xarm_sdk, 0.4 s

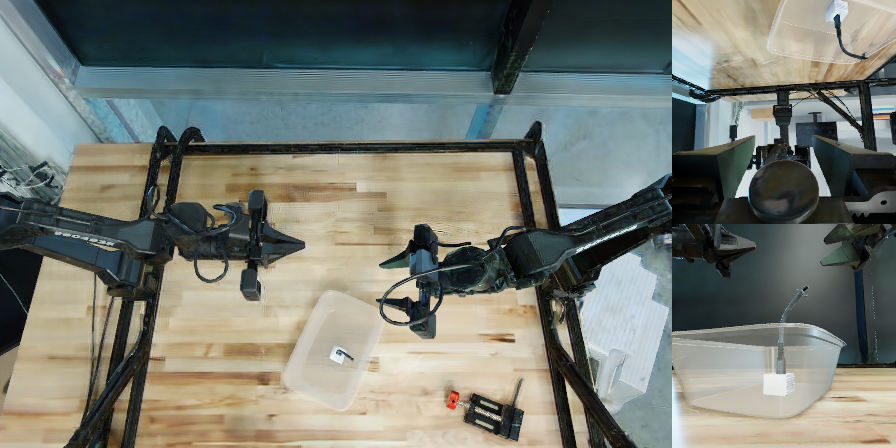R 391 58 226, 88 -8 -46, 11 99 3, 62. Camera 459 312 1032, 2 -42 -91, -100 -1 -2
arm.set_servo_cartesian([390.9, 57.7, 226.0, 176.0, 62.2, 170.3])
arm.set_gripper_position(656)

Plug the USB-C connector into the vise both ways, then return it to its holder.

arm.set_servo_cartesian([418.8, 105.2, 195.1, 178.0, 45.0, 168.0])
arm.set_gripper_position(475)
